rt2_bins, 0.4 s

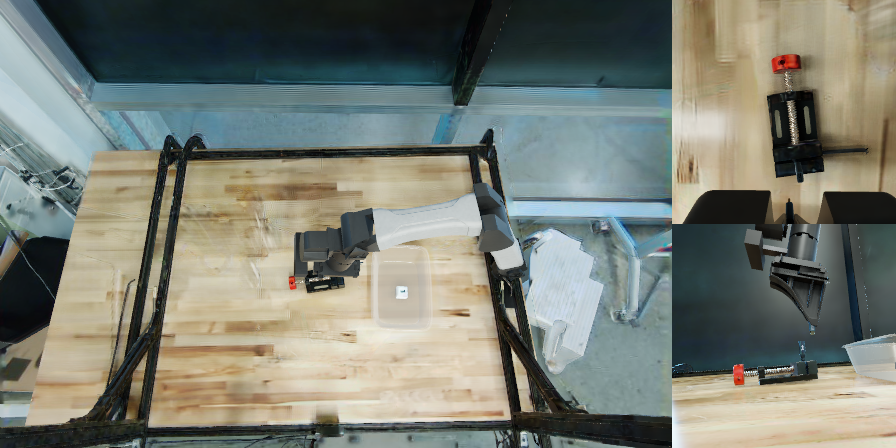R 410 26 110, 23 -2 -97, 1 -100 2, 5. Camera 437 315 1067, 0 -39 -92, -100 1 0

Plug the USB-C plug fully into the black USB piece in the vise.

0 137 126 127 128 127 130 255
